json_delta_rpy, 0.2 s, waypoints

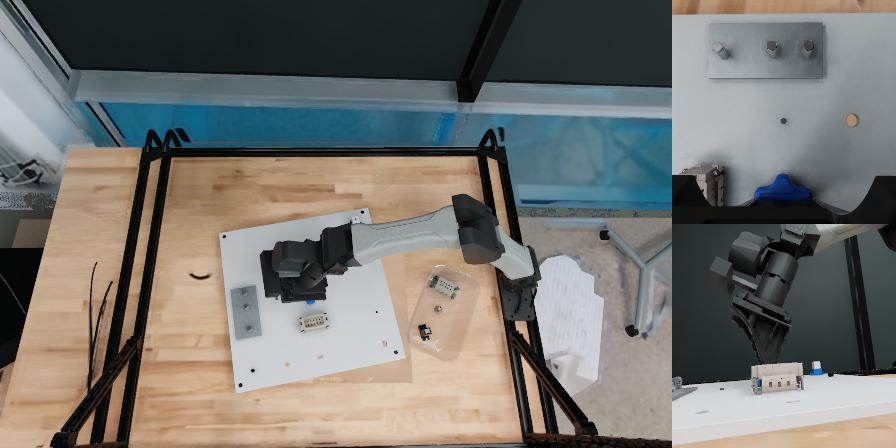R 499 35 63, 41 9 -91, 19 -98 -1, 44. Camera 462 314 1072, -2 -40 -92, -100 1 2

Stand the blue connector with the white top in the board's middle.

{"arm": {"position": {"x": -0.9, "y": -1.0, "z": 13.0}, "rotation": {"roll": -0.1, "pitch": 0.3, "yaw": 0.2}, "grip": 0.98}}
